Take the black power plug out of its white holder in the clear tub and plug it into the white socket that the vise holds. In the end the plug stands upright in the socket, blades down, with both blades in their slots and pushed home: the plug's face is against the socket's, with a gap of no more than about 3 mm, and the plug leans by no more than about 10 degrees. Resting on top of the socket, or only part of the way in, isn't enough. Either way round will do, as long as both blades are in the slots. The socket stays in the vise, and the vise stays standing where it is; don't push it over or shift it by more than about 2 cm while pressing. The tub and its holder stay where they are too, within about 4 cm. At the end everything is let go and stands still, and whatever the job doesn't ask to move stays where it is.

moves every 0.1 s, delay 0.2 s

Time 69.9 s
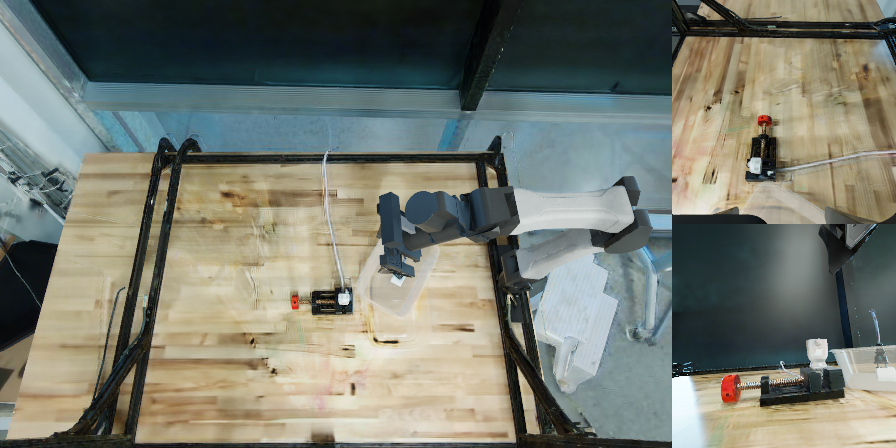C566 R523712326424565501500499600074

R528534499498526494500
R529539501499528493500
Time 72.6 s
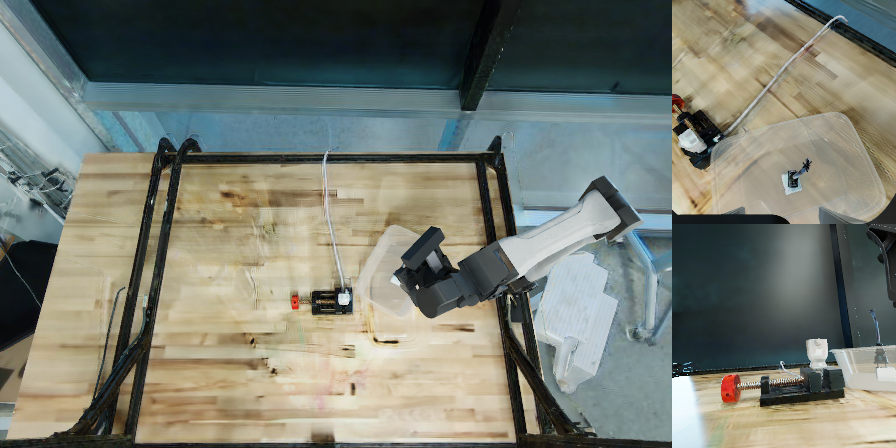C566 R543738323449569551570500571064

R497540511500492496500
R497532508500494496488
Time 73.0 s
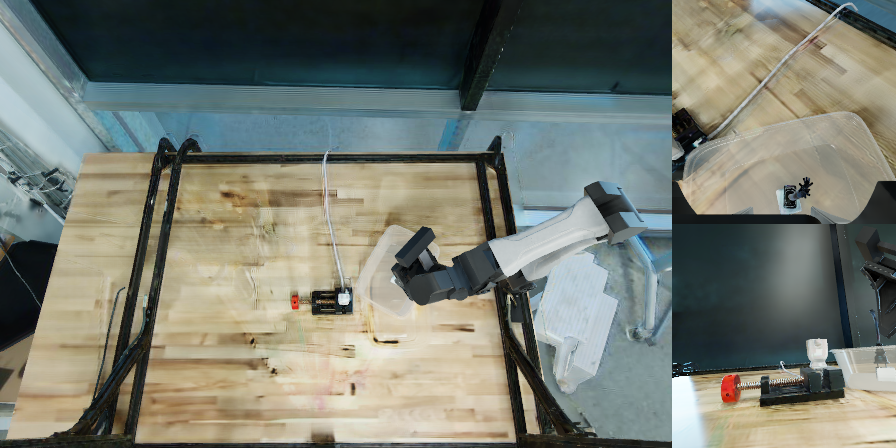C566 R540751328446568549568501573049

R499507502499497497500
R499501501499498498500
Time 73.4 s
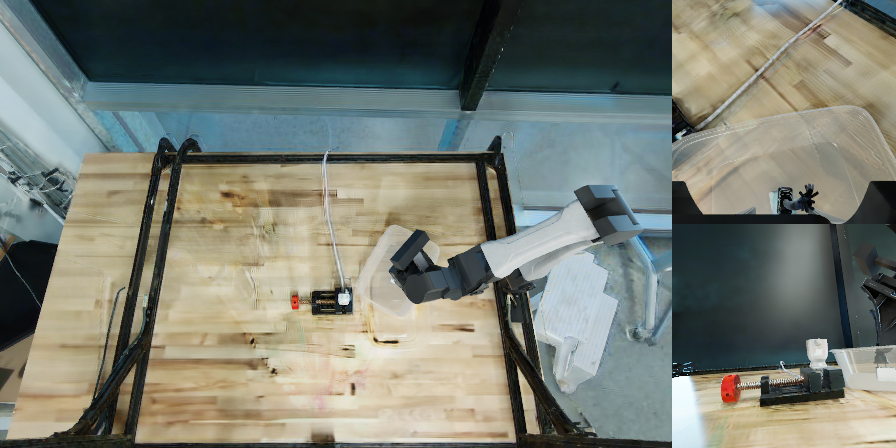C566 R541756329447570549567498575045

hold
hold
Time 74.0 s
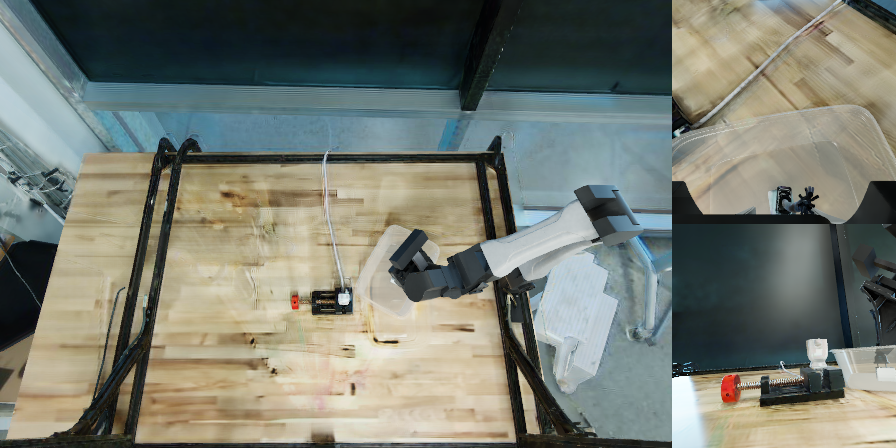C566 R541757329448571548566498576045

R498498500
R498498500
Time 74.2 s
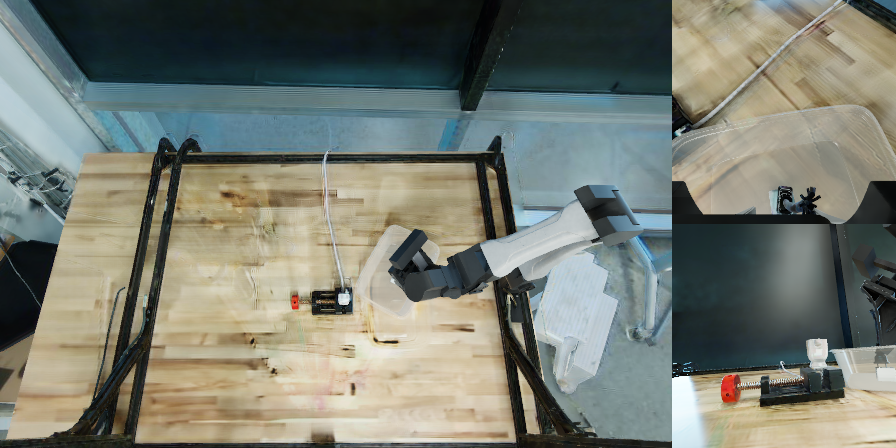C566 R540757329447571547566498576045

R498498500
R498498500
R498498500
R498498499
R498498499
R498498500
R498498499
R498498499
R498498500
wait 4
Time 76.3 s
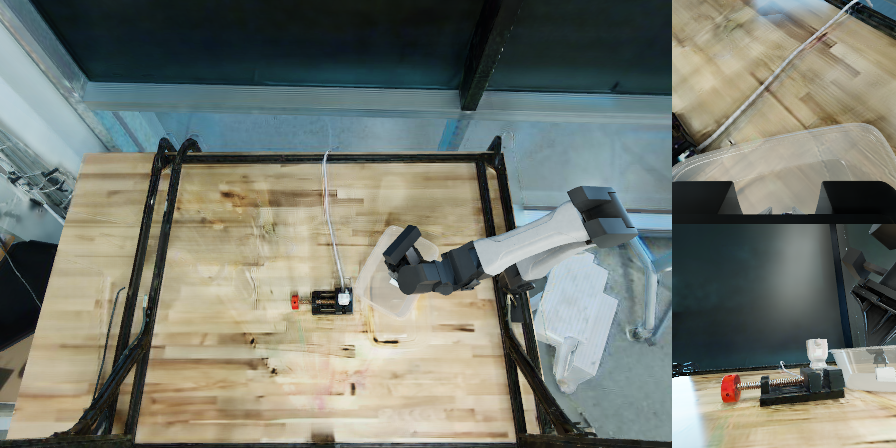C566 R535757332445568548567502574009

R513514501500499495491
R513514501500499495491
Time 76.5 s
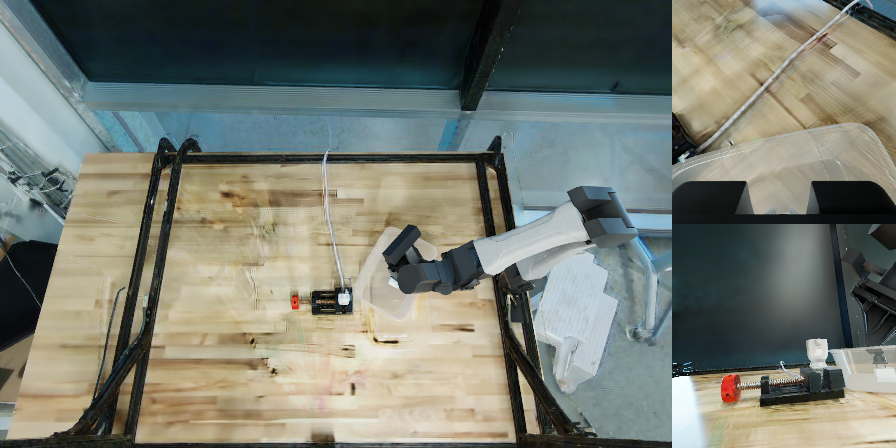C566 R535757332445568548567502574009

R506505500500499497491
R499495498499499499491
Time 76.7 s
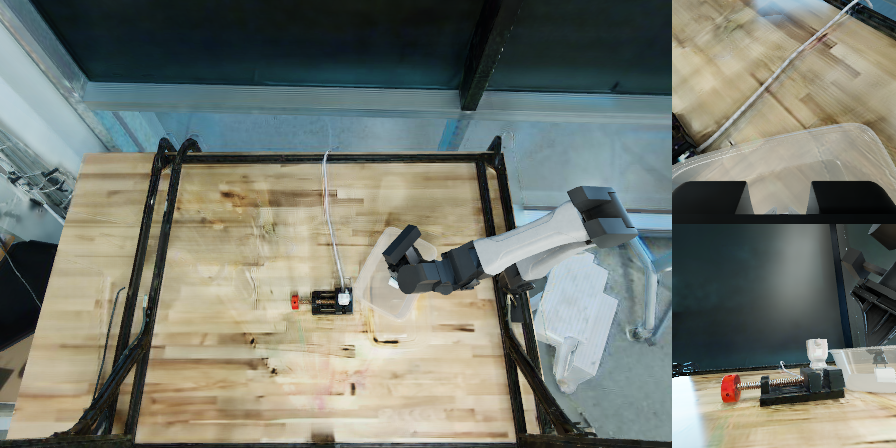C566 R535757332444568548567502574009

R499485498
R499476498
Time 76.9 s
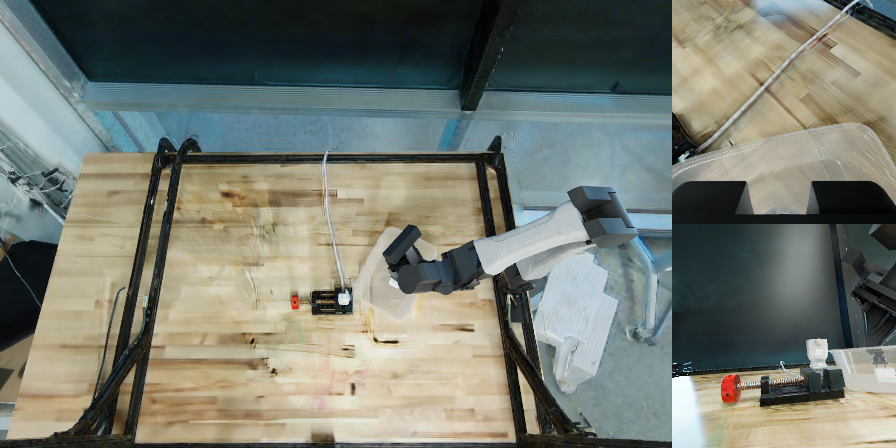C566 R535757332444568548567502574009

R494466496499498502491
R487456494499496506491
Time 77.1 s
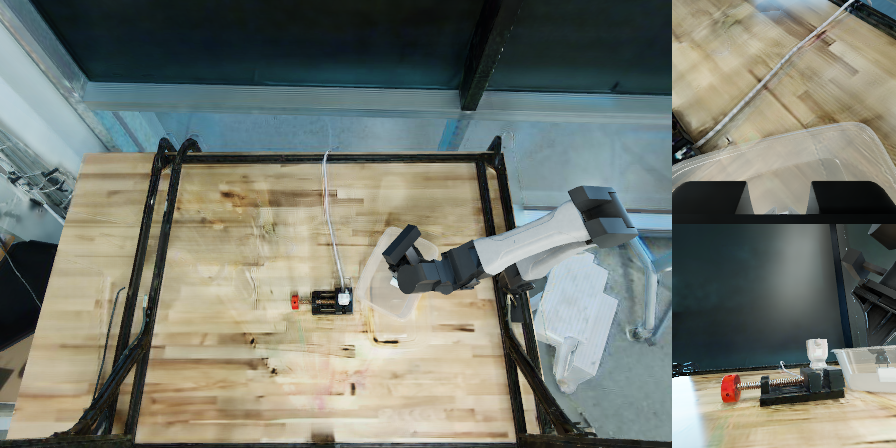C566 R537757332447570548566499575009

R480451490499490506491
R478452486499484505491
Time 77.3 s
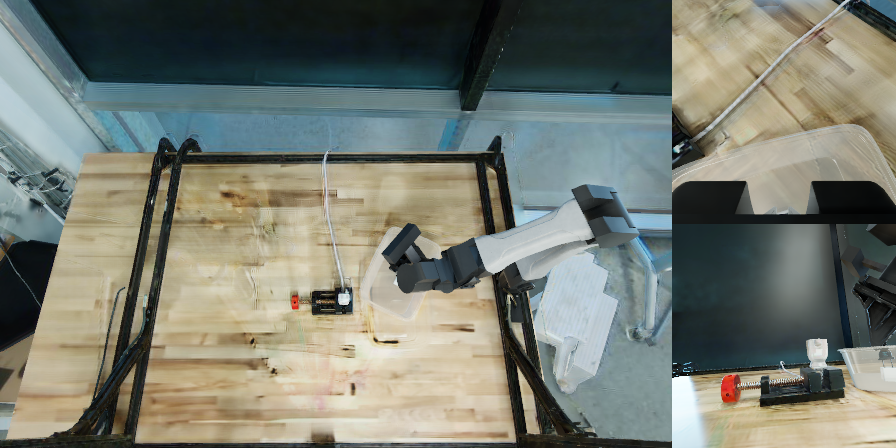C566 R537754332448571547566497575009

R475457480499479503491
R474461477499476502491
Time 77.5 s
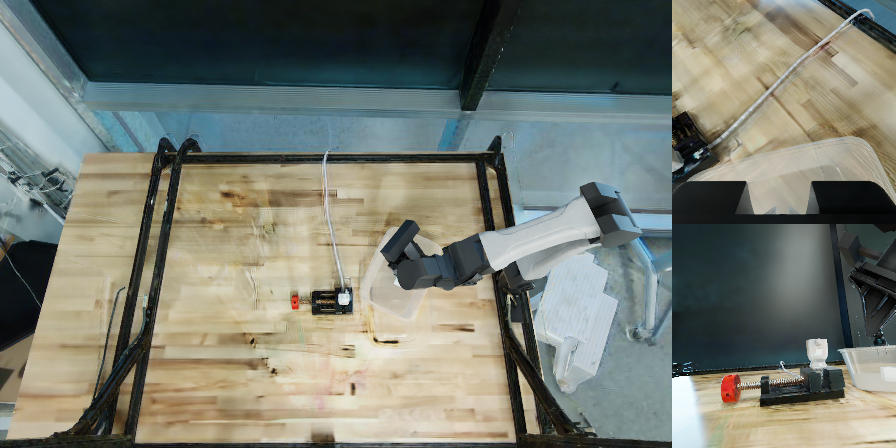C566 R533746330444570543561499580009

R471466474500474501491
R469473472501473499491
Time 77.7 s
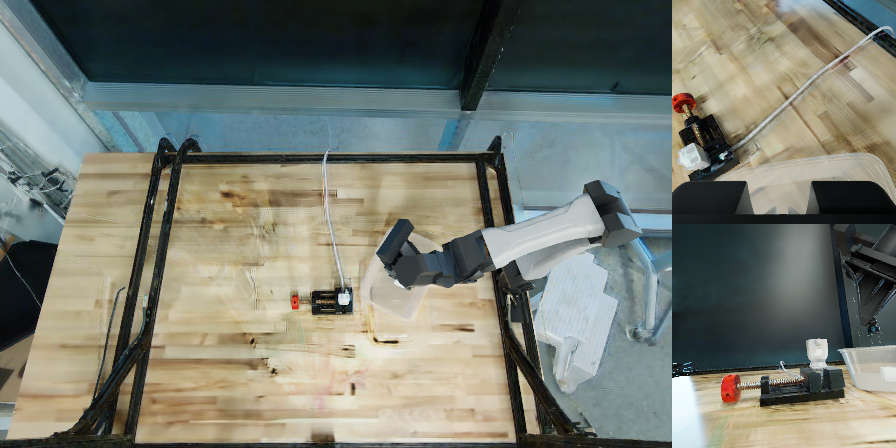C566 R529741327439570536551501586009

R468482471501473498491
R466485469501473499491
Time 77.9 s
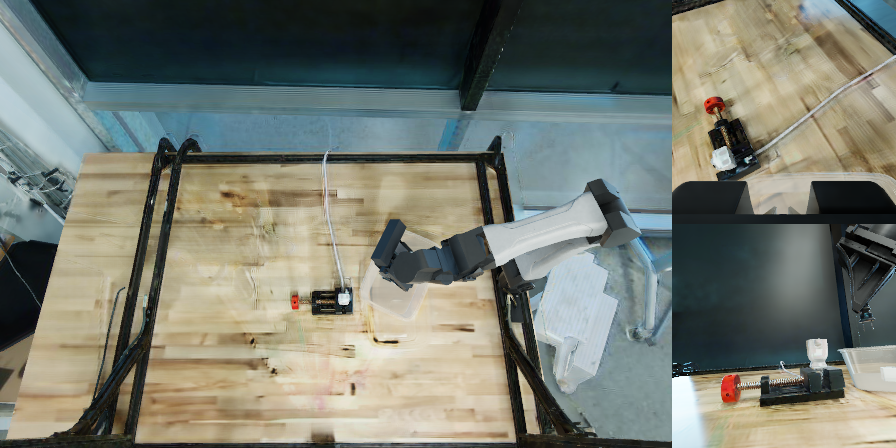C566 R525737323435570528540500592009

R465488470500473500491
R465489471500473500491
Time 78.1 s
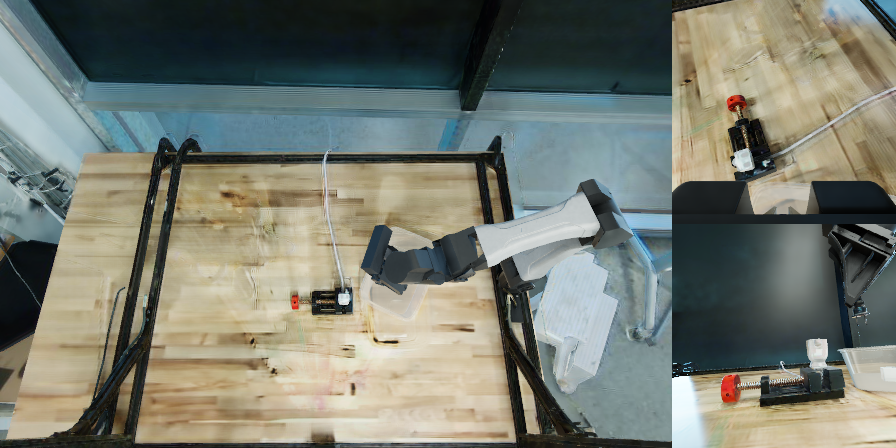C566 R520736319434572520528499596009

R470494476500475500491
R472497482500479501491
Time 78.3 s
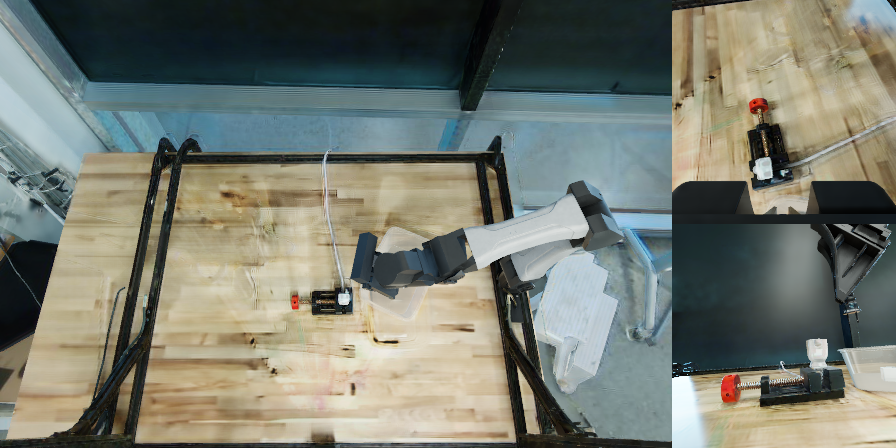C566 R516736316433573513518499598009

R479498489500485501491
R483498493500490502491
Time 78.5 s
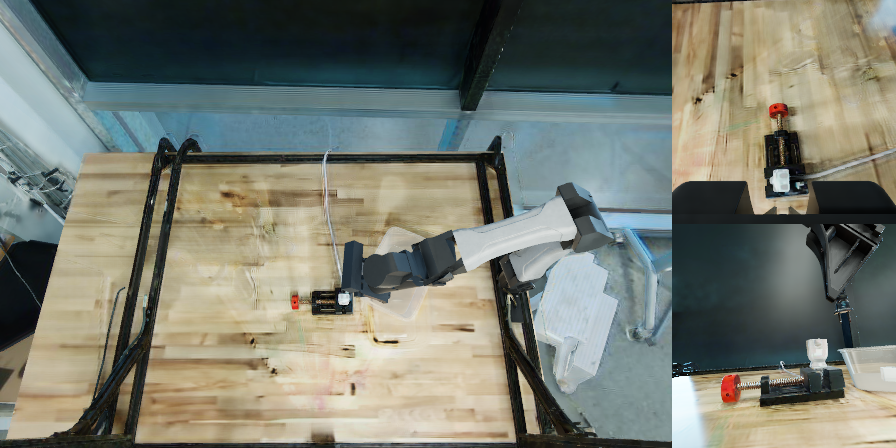C566 R510737313432574503504499600009

R487498496499495503491
R489498499499497503491
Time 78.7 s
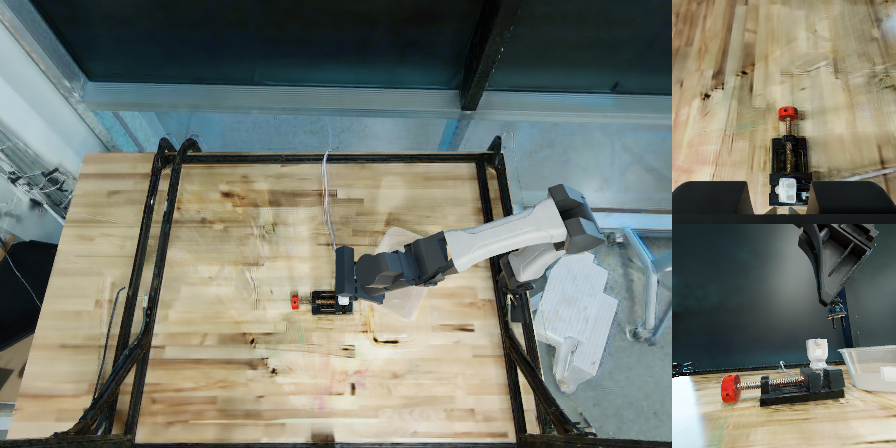C566 R509739312433574499498499600009

R493498500
R496498501
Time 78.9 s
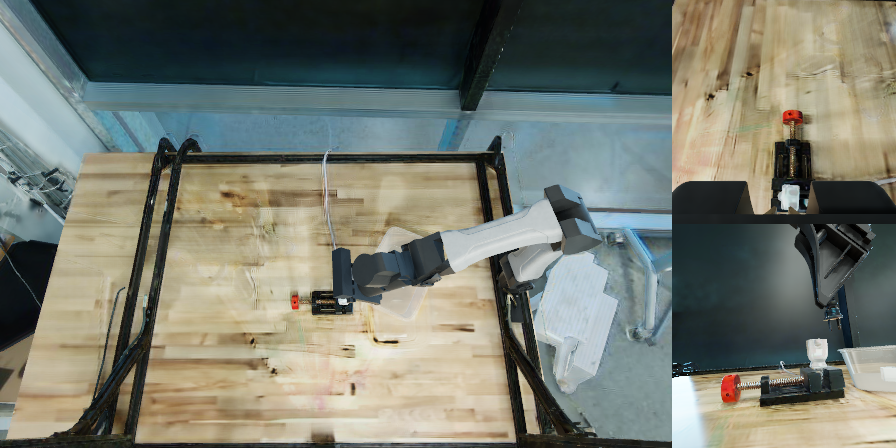C566 R507739311432573498496500600009

R497498500
R497498500
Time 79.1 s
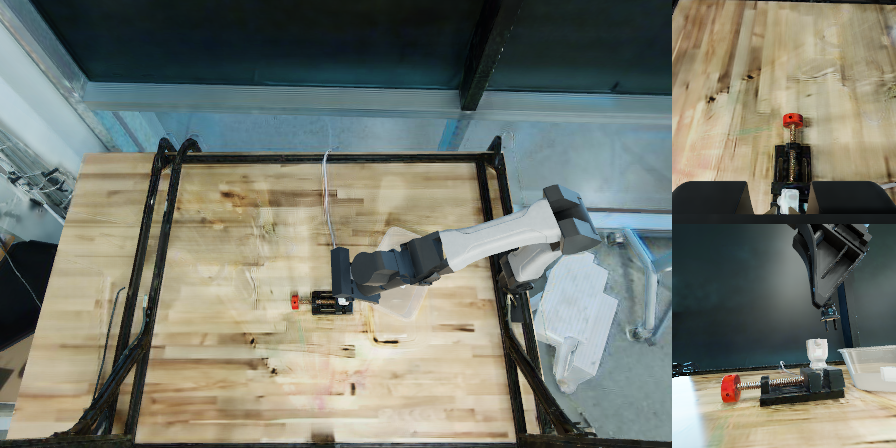C566 R507739312432573497496500600009

R497498500
R497498500
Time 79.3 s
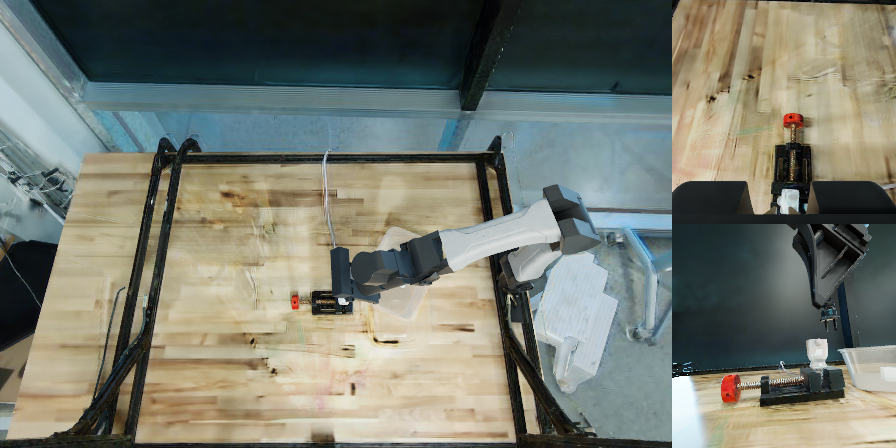C566 R507739312432573497495500600009

R497498500
R497497500
R497497500
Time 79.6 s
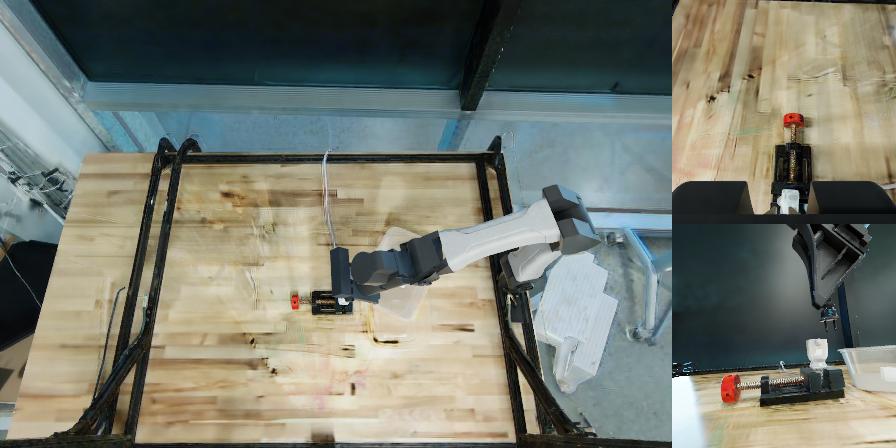C566 R506739312432573497495500600009

R497496500
R498496499
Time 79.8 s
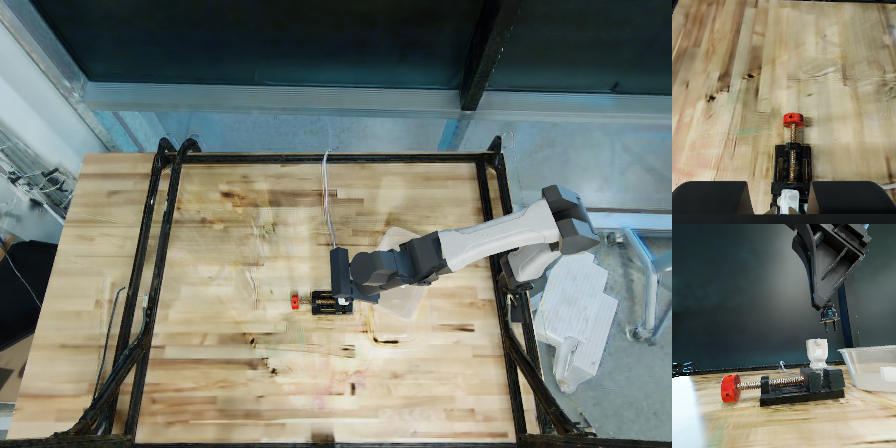C566 R506739312432573497496500600009

R498496499
R498496500
R499498500
hold
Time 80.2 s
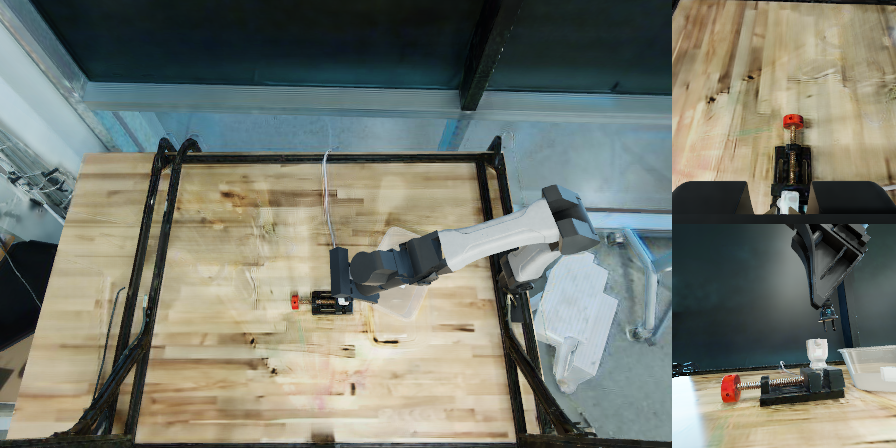C566 R506739312431573497496500600009

hold
hold
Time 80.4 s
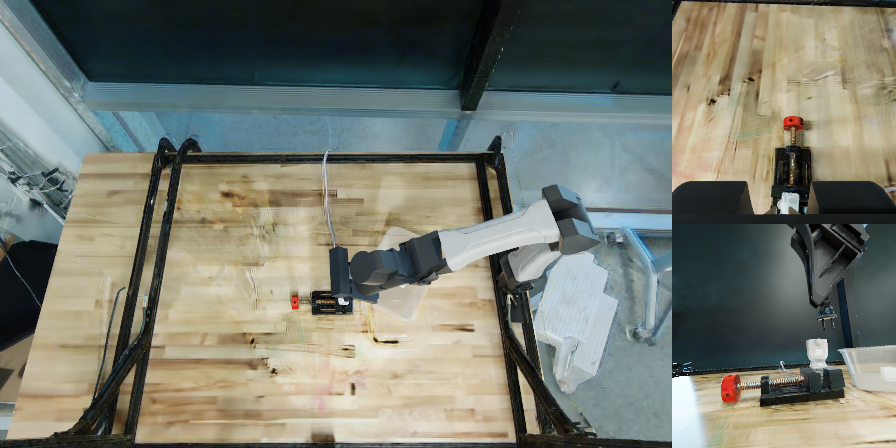C566 R506739312431573497496500600009

R497497502500502502491
R495494503500503504491
R492492505500504505491
R492493507500505505491
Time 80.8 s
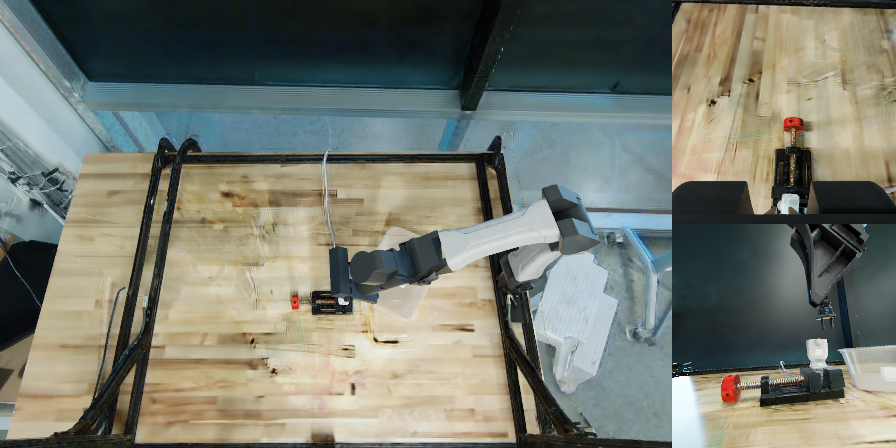C566 R505738312430572497496500600009

R495495507501504503491
R498500506501504502491
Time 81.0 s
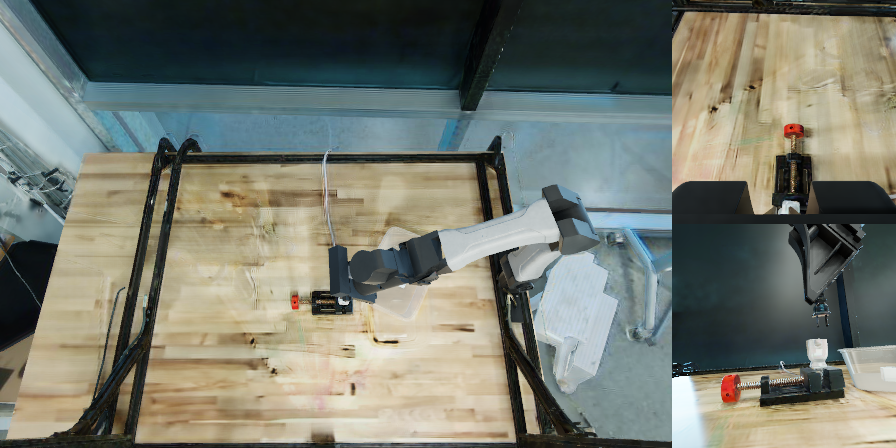C566 R503737312428569497496500600009

R500505504500503500491
R501507504
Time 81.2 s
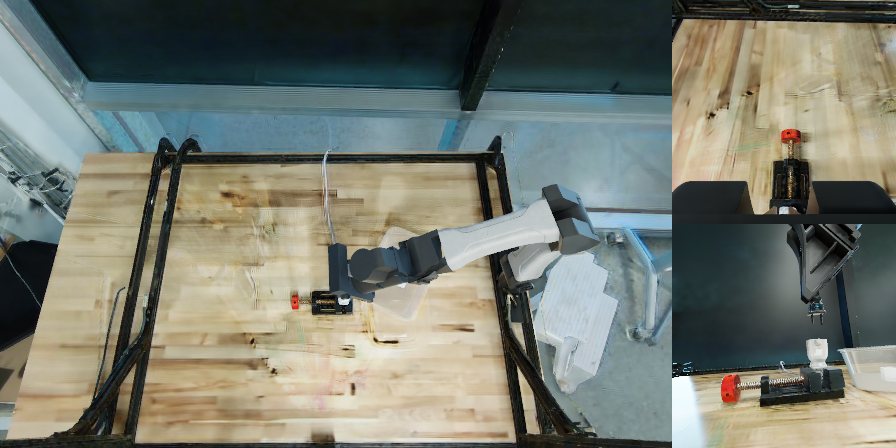C566 R502736312427568498497500600009

R503511504
R504515503
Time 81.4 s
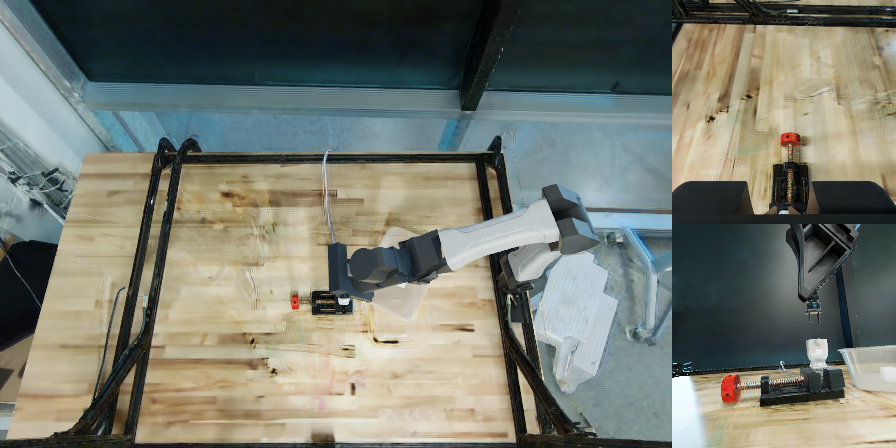C566 R502736312426567498497500600009

R505518503501502498491
R508519504501502496491
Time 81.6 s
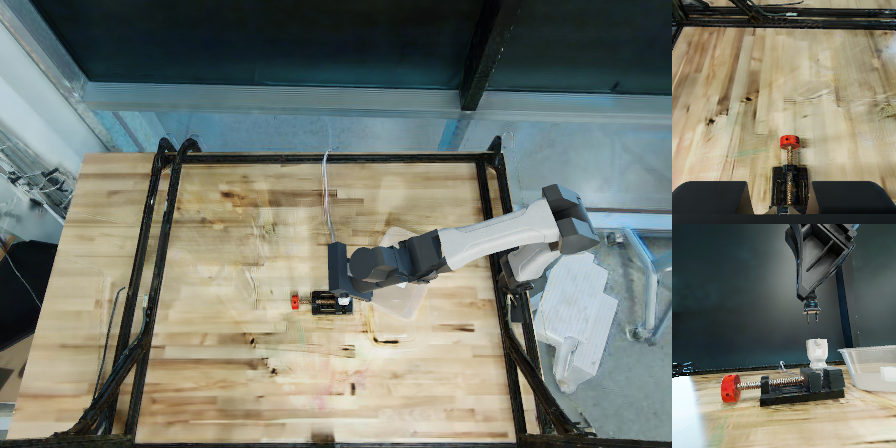C566 R501735312425566498497500600009

R511521504501502495491
R511520504501502495491
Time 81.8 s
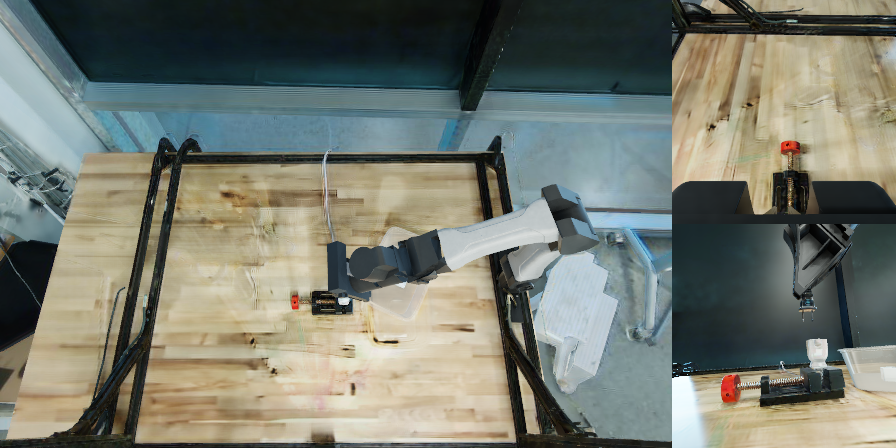C566 R500735312424565498497501600009

R511520504501502495491
R510518504501502495491
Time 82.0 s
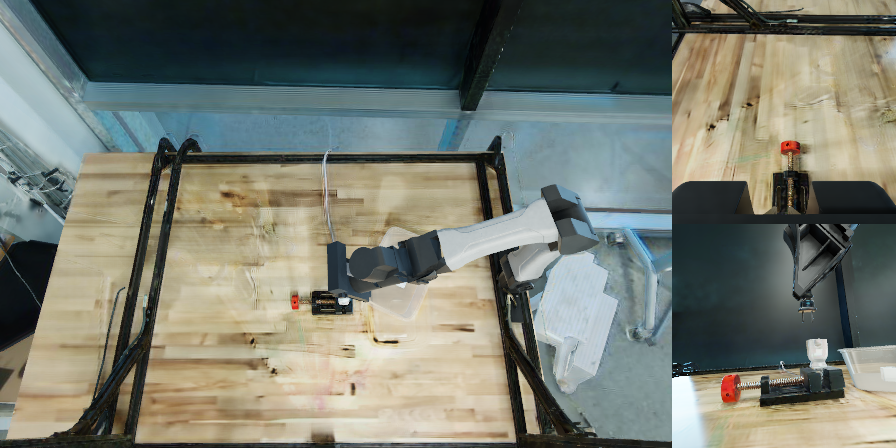C566 R500735312424565498497500600009

R510518504501502495491
R508515504501502496491
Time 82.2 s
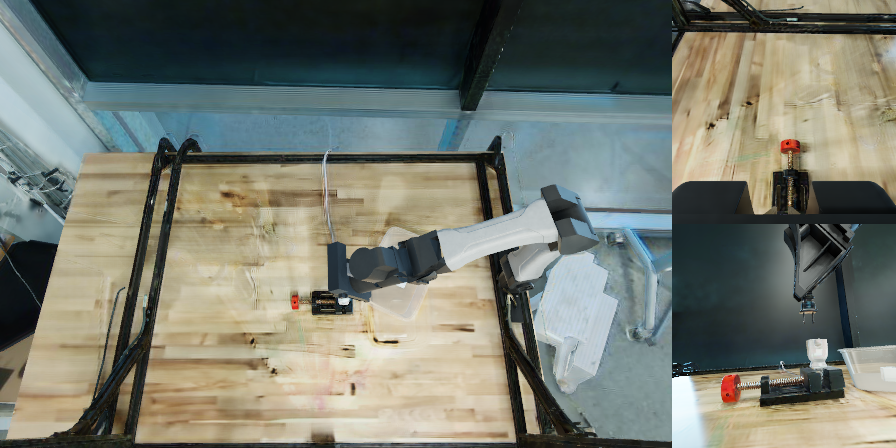C566 R500736312424565498497500600009

R505509503501502497491
R503504501
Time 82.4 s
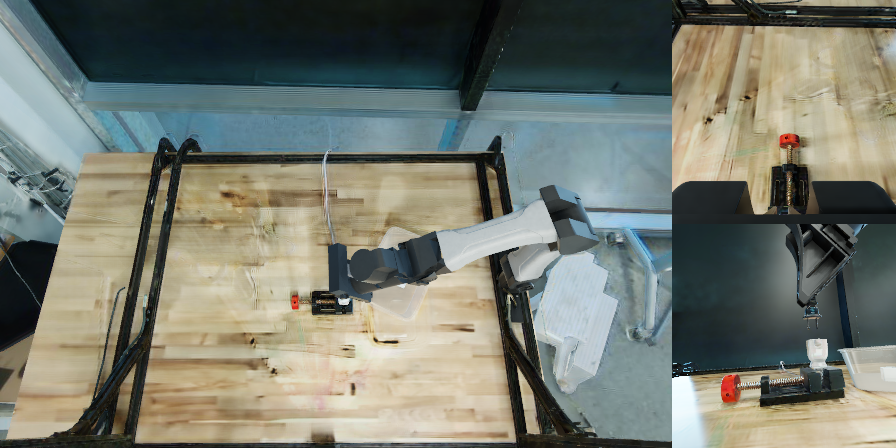C566 R502739313426567499498500600009

hold
hold
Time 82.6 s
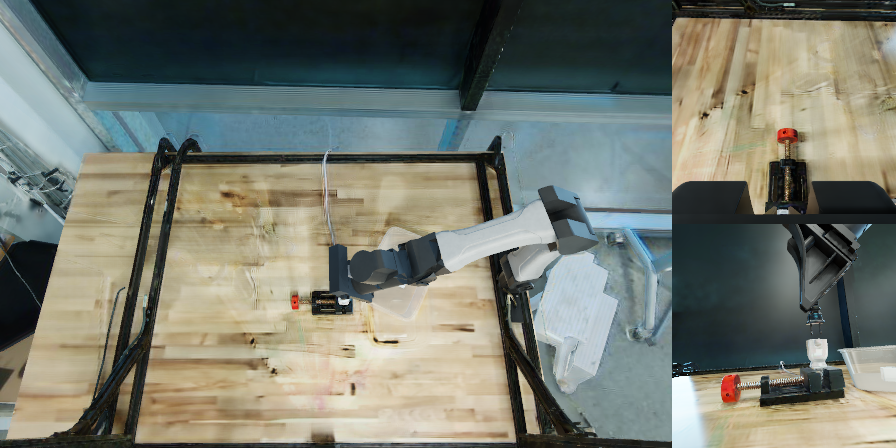C566 R502740313427568500499499600009

hold
hold
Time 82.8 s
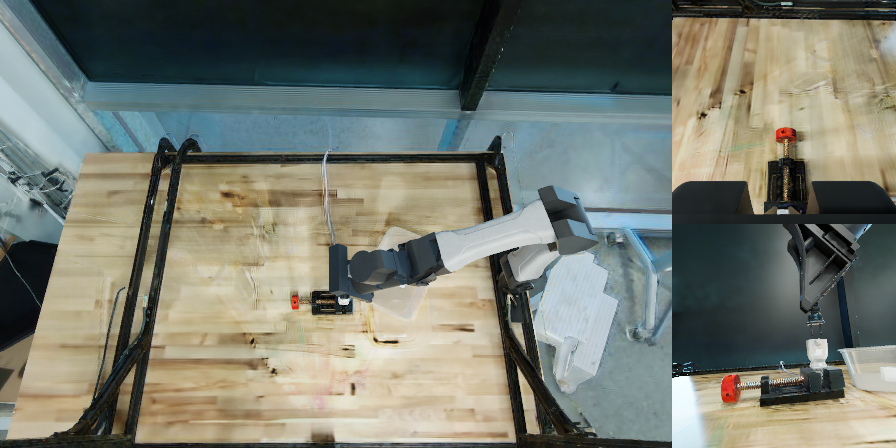C566 R502740314427568500500499600009

hold
hold
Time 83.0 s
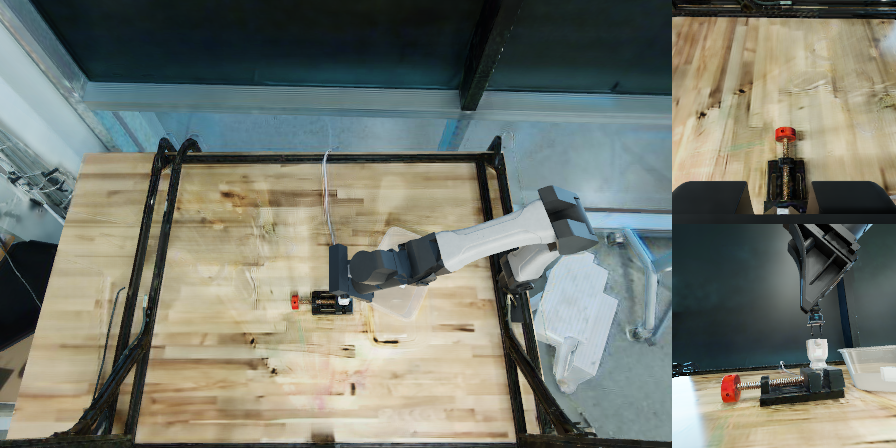C566 R502740314427568500500499600009

R500502499
R500504500
R500505500
R499506500
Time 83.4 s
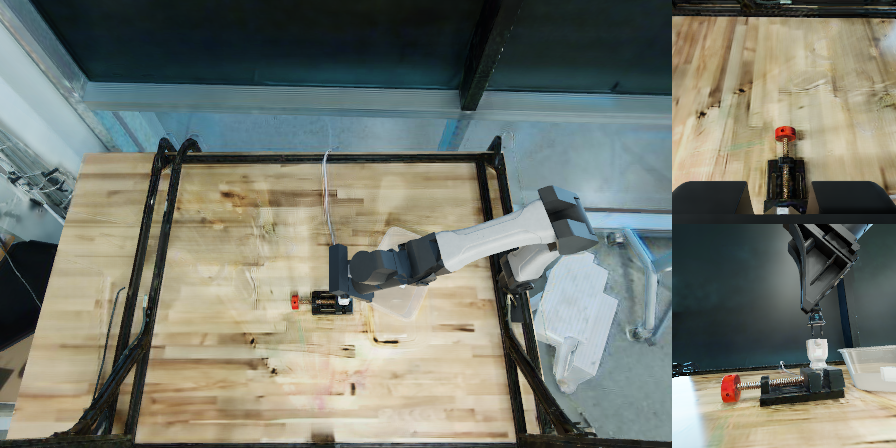C566 R503740314427569500500499600009

R497505499
R498506499
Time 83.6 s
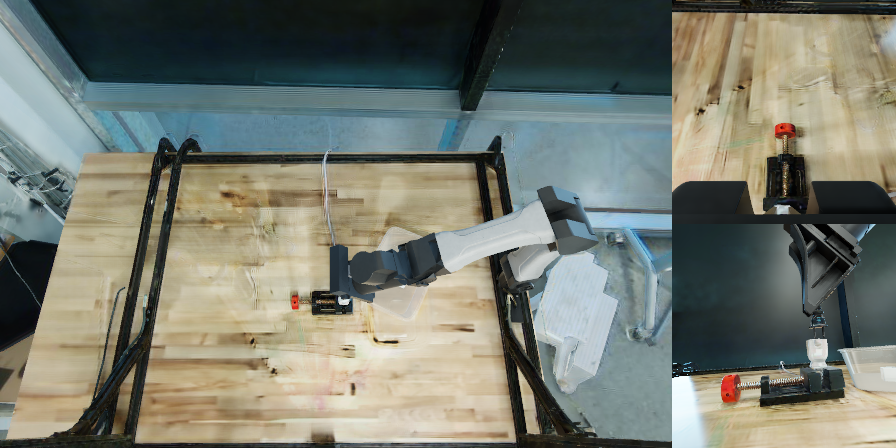C566 R503741314427569501500499600009

R498508499
R499509500
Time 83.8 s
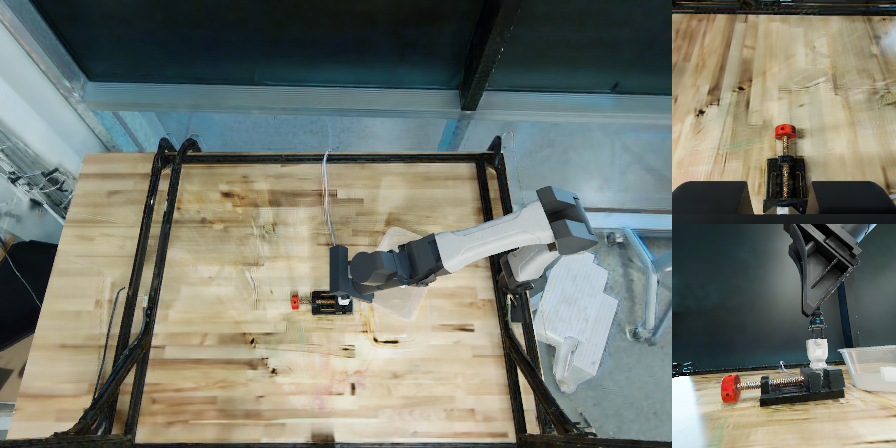C566 R502741314427568500500499600009

R500511500
R500500500500500500491
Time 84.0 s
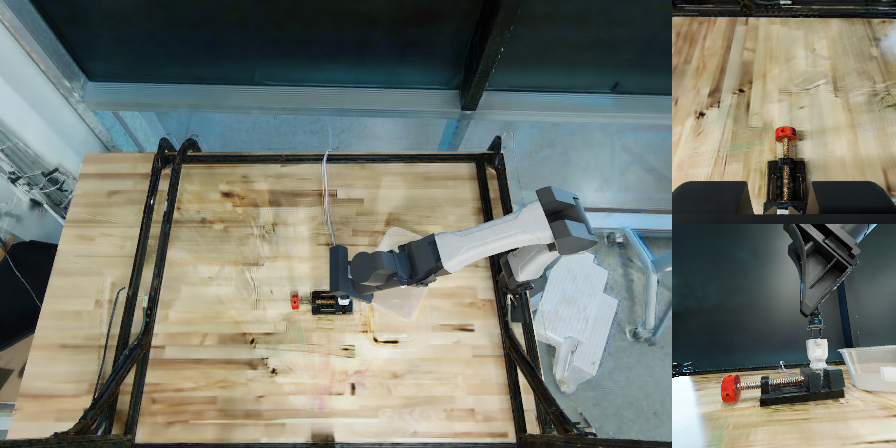C566 R502741314426567500500499600009

R500500500
hold
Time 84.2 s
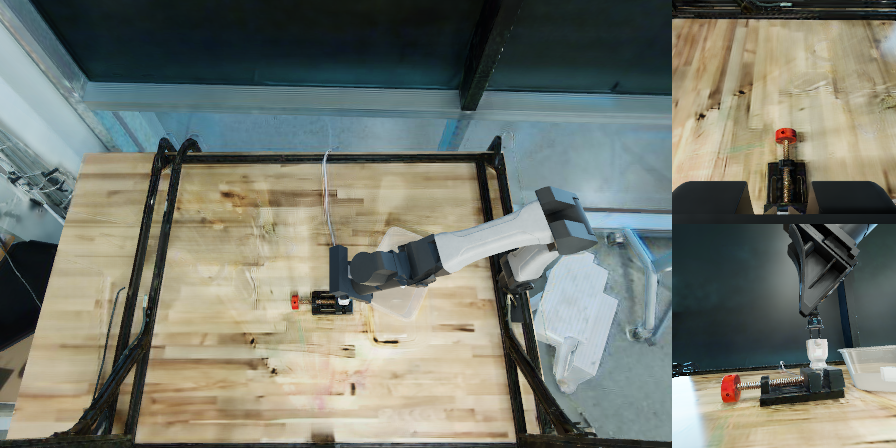C566 R502741313426567500500500600009

hold
R501501501
R501503501
R502504502
R504506502
R505507502500500498491
R506508502
R506508502
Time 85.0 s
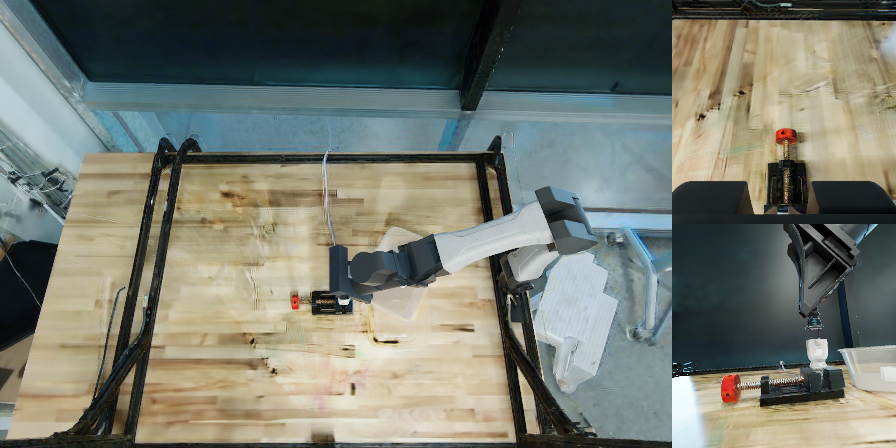C566 R502741313425567500500500600009

R507508502
R507508502
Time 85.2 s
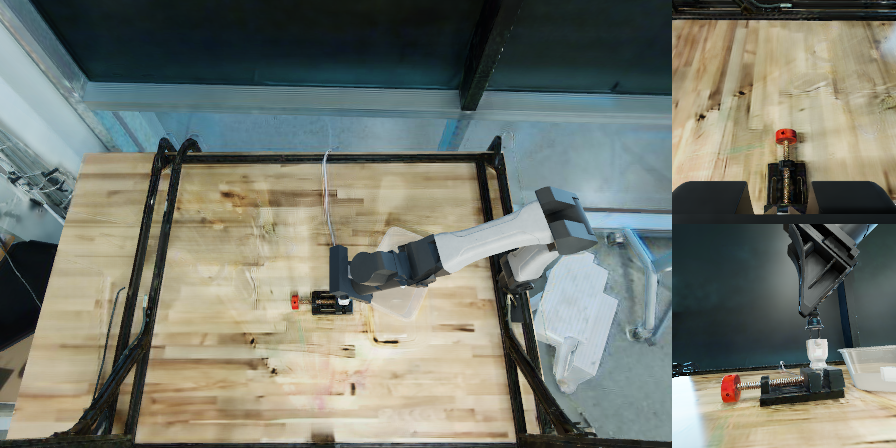C566 R502741313425567500500500600009

R508509502
R508509502
R508509502
R508509502
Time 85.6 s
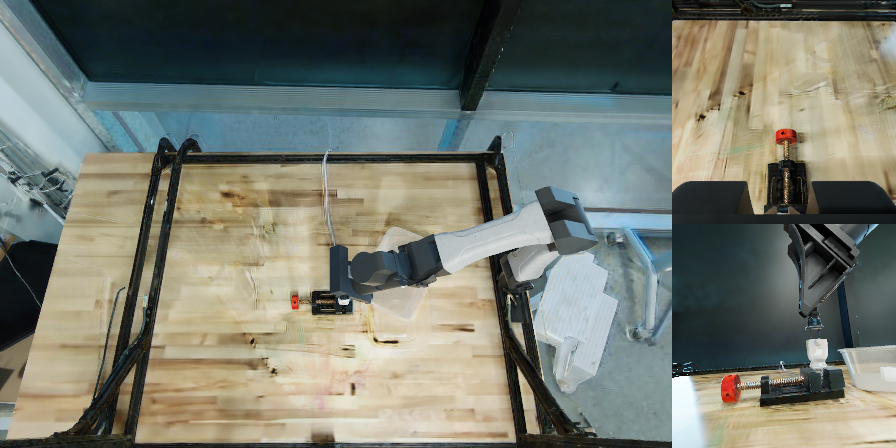C566 R502741313425566500500500600009

R508509502
R508509502
